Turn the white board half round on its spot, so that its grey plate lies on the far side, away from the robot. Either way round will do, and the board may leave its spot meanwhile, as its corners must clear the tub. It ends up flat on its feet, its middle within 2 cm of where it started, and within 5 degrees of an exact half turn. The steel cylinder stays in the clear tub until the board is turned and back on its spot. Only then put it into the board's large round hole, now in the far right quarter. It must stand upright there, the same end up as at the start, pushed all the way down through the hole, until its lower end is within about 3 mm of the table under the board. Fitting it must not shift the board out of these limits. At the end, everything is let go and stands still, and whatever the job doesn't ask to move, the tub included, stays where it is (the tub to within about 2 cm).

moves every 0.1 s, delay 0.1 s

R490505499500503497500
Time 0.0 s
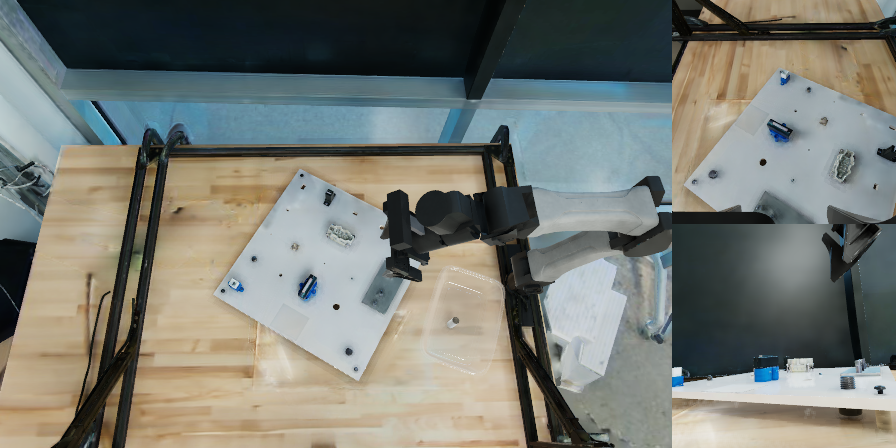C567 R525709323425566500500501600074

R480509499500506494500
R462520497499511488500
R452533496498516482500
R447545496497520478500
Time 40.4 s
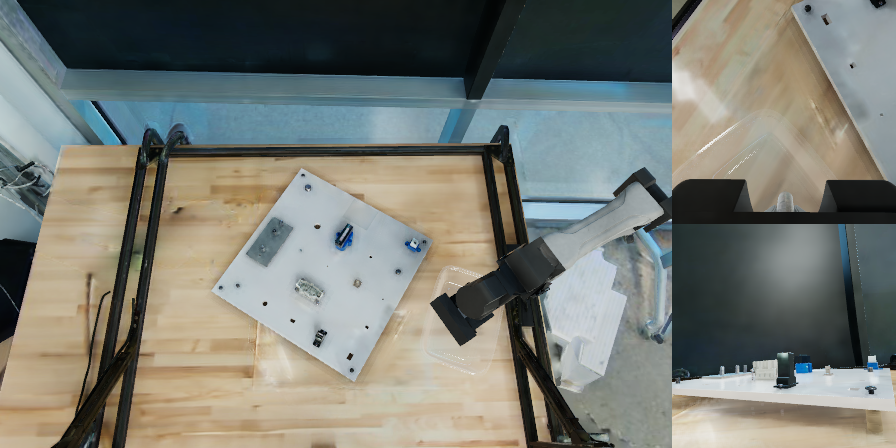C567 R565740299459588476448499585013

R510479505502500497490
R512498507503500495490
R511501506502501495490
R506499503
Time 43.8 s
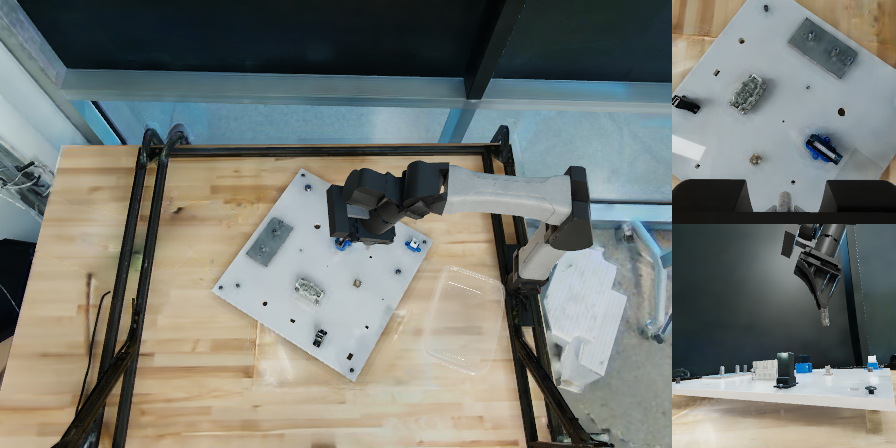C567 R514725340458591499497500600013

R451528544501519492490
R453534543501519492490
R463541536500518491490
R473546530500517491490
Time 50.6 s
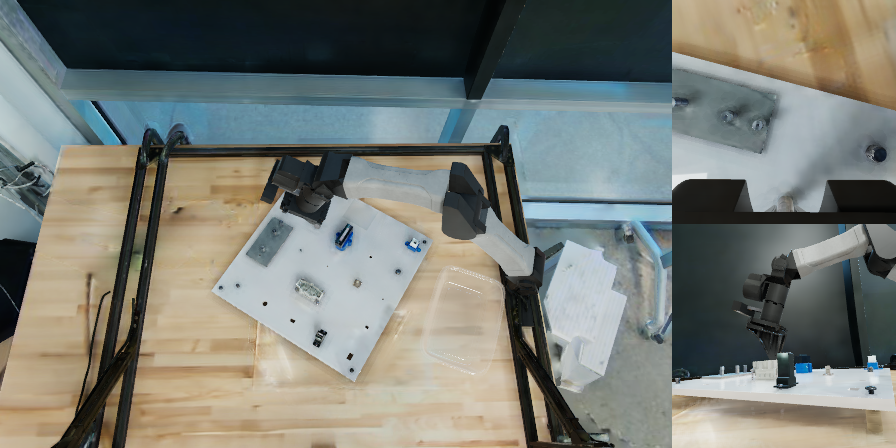C567 R490753360469594511530499595013

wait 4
R499501500
R499505500
R500506500
R500507500
R500508500501501502490
R500510500501501503490
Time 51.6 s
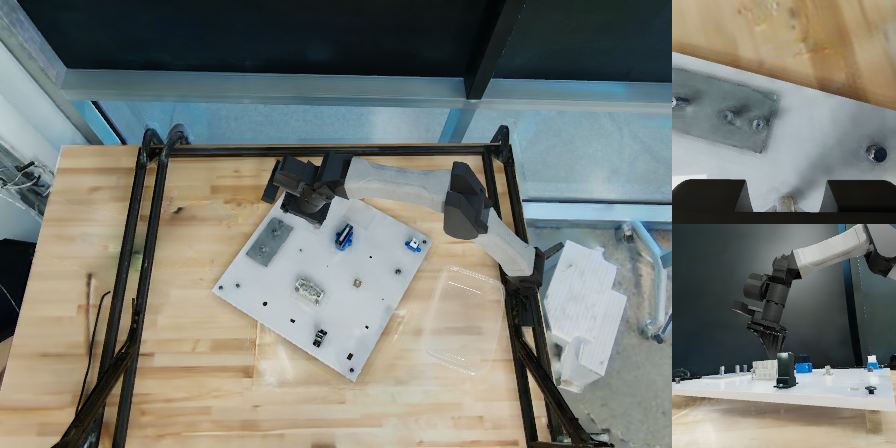C567 R490753360467594511530499595013

R500511500501501504490
R500513500501501504490
R500512500501501504490
R499504500502501505490
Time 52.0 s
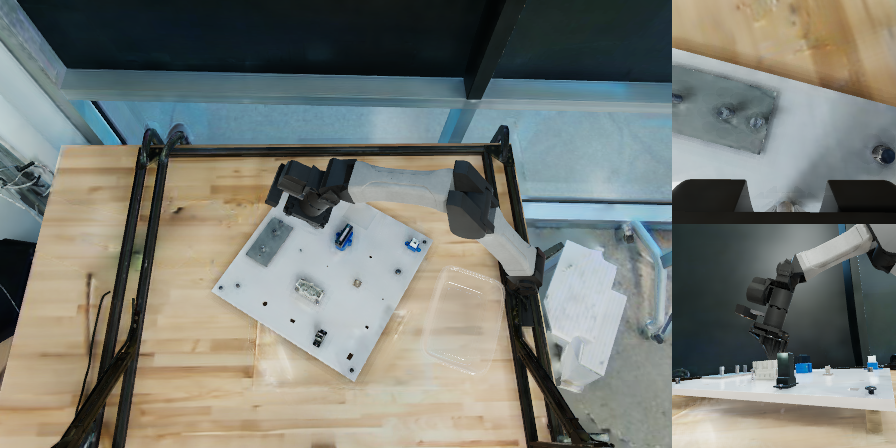C567 R491758360464593512530499595013

R499499500502501506490
R499501500502501506490
R499501500501501504490
hold
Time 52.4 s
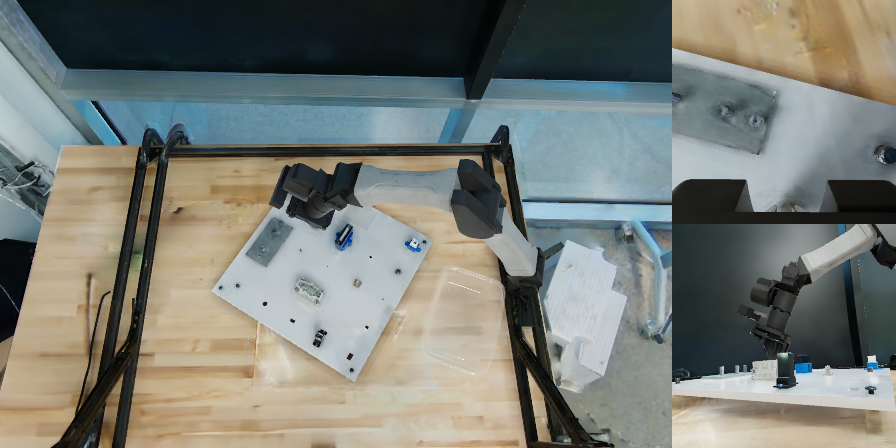C567 R491758360459590514530499595013

hold
hold
R499498500500501501521
R499495500500501500521
R499492500500501501531
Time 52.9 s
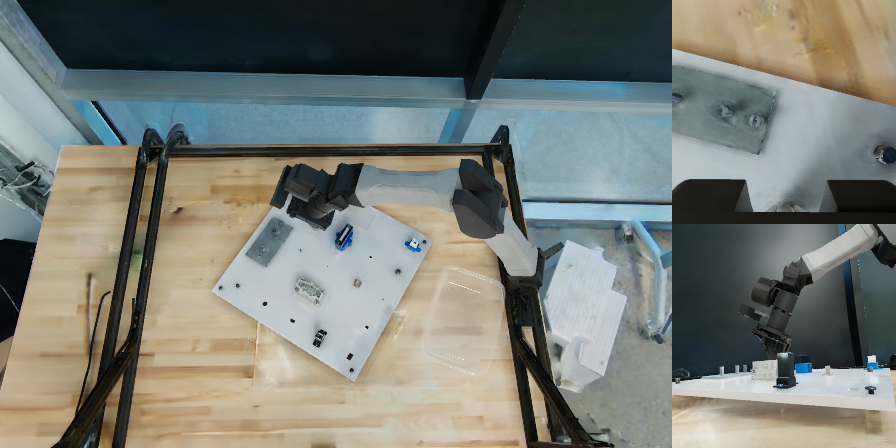C567 R490758361458590514530499595033

R503489499500501499511
R507480498499501498506
R510471497
R516455495
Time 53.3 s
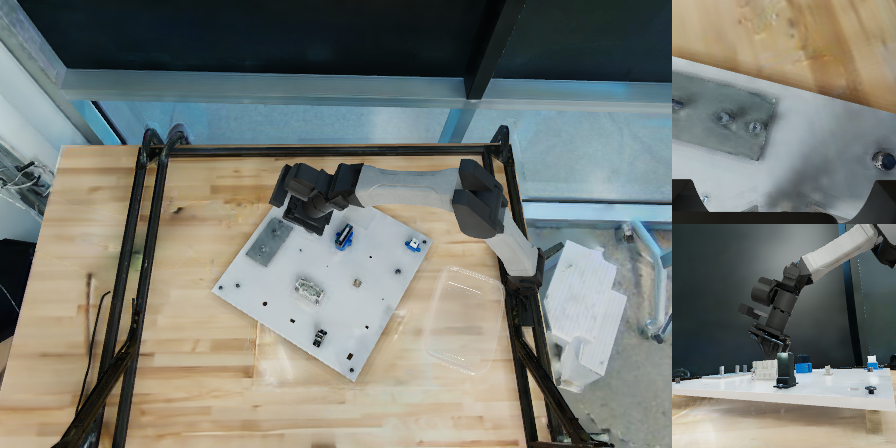C567 R490757361458589514530499595044

R521442493
R520446493
R516454494
R512468495
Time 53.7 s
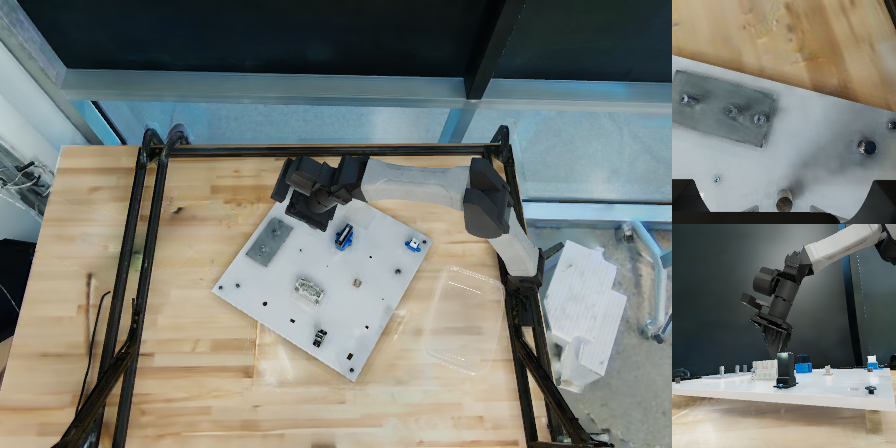C567 R492748360457589514530499595044

R513480495
R513484495
R511483496
R509483496
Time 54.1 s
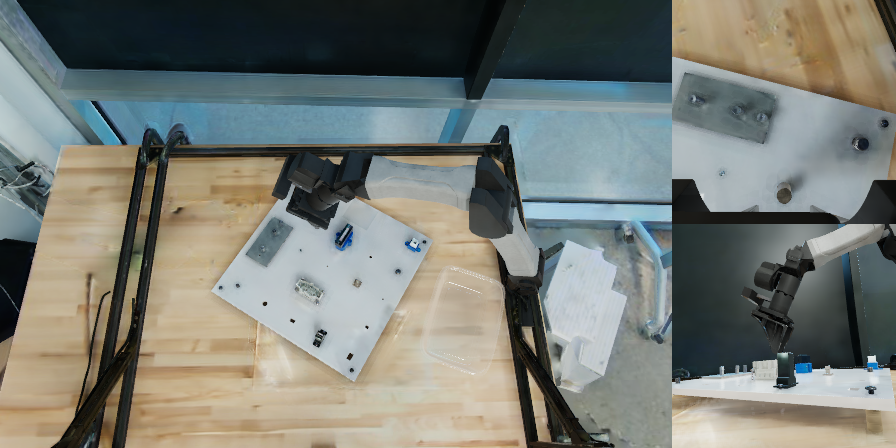C567 R493747360459590514530499595044

R506484497
R504488498
R503496498
R502503499
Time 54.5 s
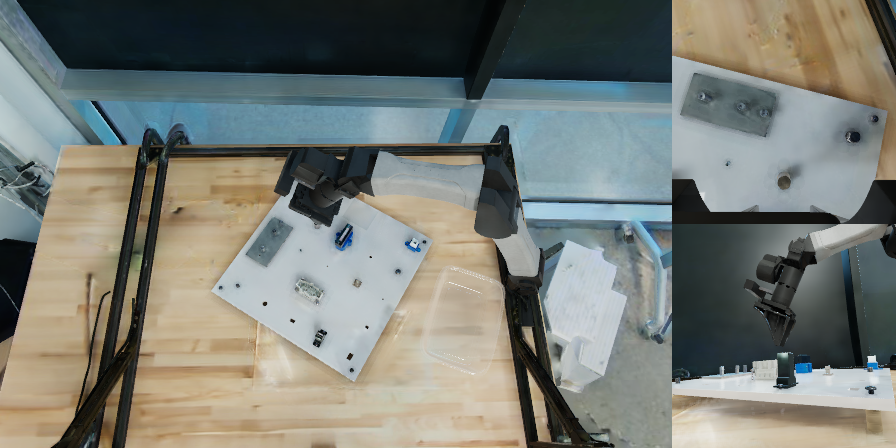C567 R495741360458589514530499595044

R501506499
R501506500
R500506500
R500505500
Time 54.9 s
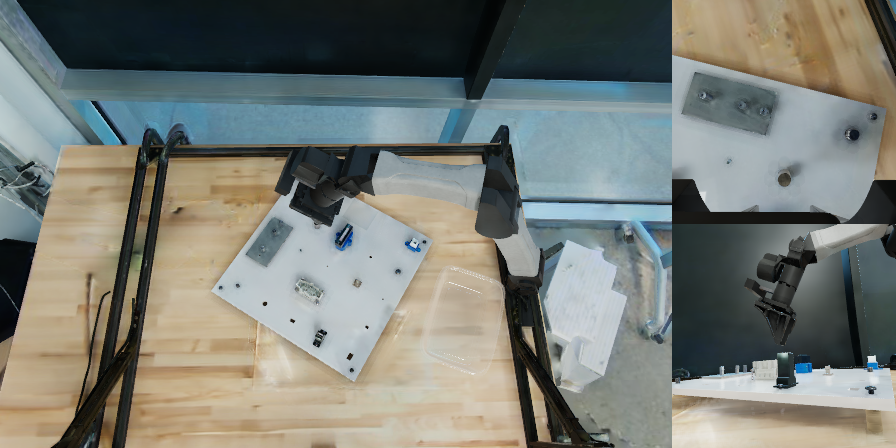C567 R495741359458590514531499595044

R500505500
R500505500
R500505500
R500505500
R500505500
R500505500
R500505500
R500504500
R499503500
R499503501
R499502501
R499503500
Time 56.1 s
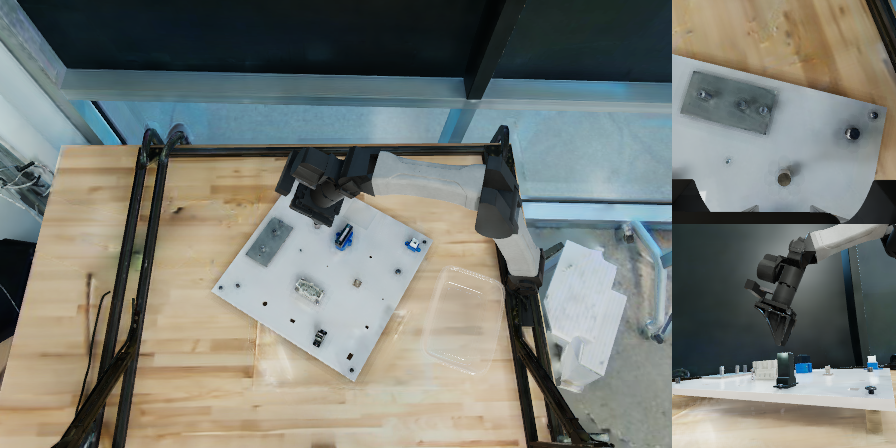C567 R495742359458590514531499595044

R500503500
R500502500
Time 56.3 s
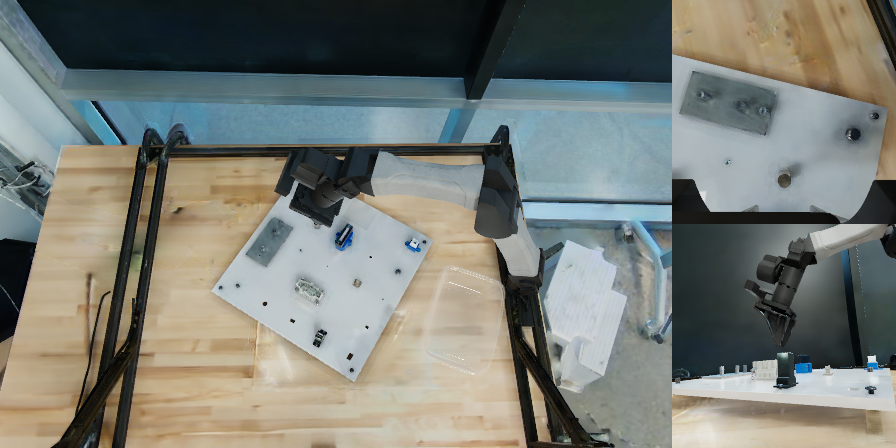C567 R495742359459590514531499595044

done
